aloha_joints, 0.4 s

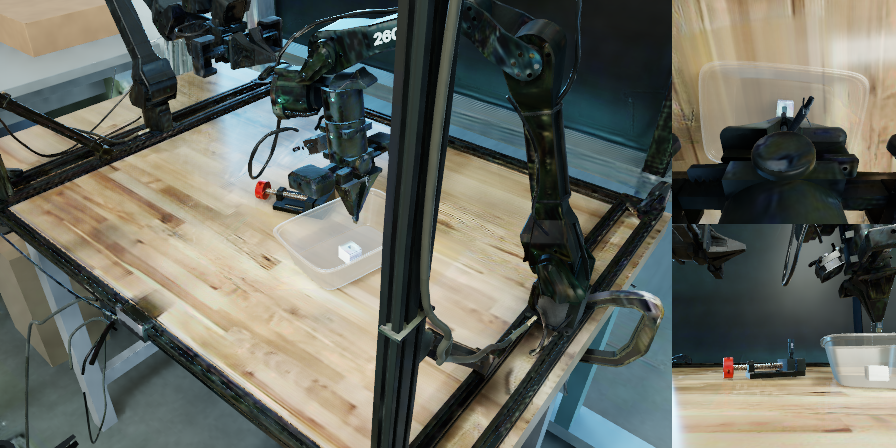R joints 12 107 86 -77 -2 19, 304 72 103, -15 1 -99, 12 99 -1, 6. Camera -154 655 601, 53 -62 -58, -76 -65 0
[0.214, 1.871, 1.500, -1.340, -0.033, 0.331, 0.08]

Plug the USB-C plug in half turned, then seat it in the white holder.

[0.205, 1.863, 1.513, -1.362, -0.047, 1.135, 0.00]
